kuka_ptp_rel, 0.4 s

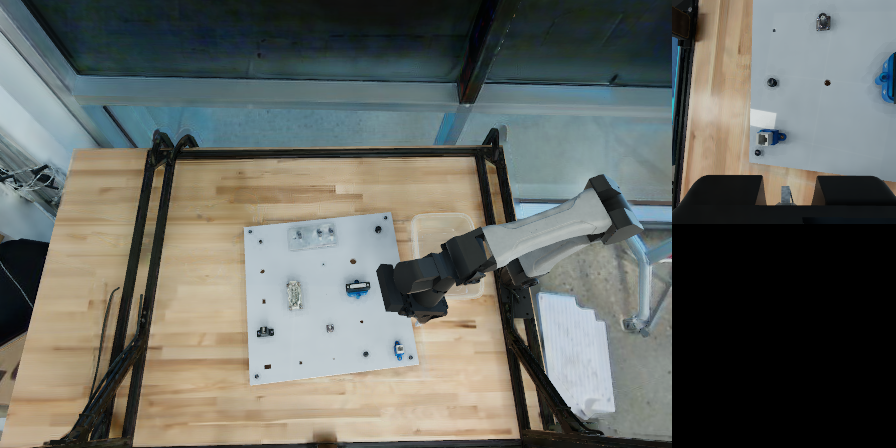R joints 14 79 59 -47 -14 13, 250 116 121, 30 32 -90, 12 -95 -30, 7. Camera 454 295 1060, -2 -39 -92, -100 2 1

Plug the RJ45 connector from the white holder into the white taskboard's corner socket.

PTP_REL {A1 2.47, A2 3.37, A3 0.05, A4 4.08, A5 0.75, A6 2.10}
GRIP(0.0)
